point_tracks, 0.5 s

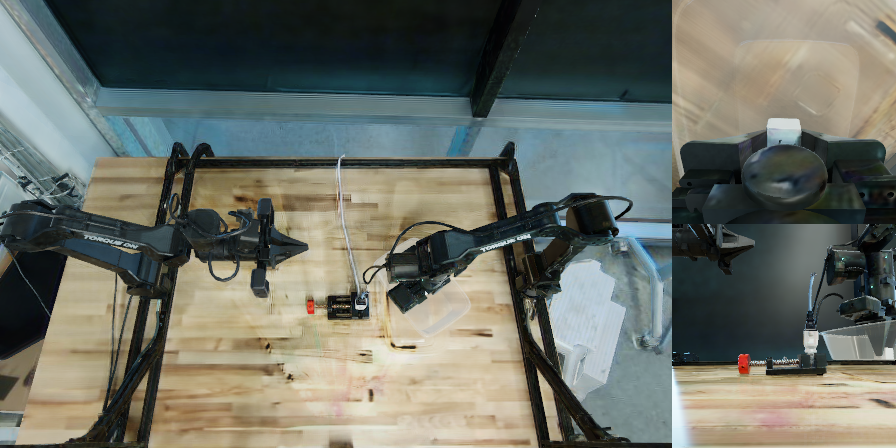R 207 159 1040, -1 43 90, -82 51 -26, 28. Camera 1049, 1 -44 -90
0: (432.7, 273.8, 0.932)
1: (429.9, 284.8, 1.046)
2: (414.3, 295.9, 1.034)

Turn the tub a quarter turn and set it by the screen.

0: (450.7, 304.4, 0.898)
1: (440.4, 314.9, 1.009)
2: (435.6, 321.5, 1.002)
